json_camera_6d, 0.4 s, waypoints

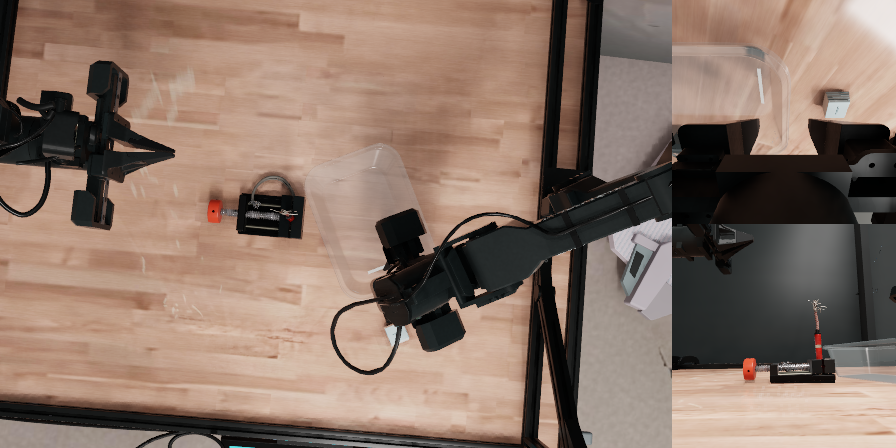R 88 88 981, -38 21 90, 36 93 -6, 50. Camera 1054, 0 -8 -100
{"arm": {"position": [0.088, 0.088, 0.981], "rotation": [0.853, -0.299, 0.428, 0.358, 0.932, -0.062], "gripper": 0.050}}

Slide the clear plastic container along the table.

{"arm": {"position": [0.088, 0.088, 0.997], "rotation": [0.854, -0.298, 0.427, 0.355, 0.933, -0.058], "gripper": 0.052}}
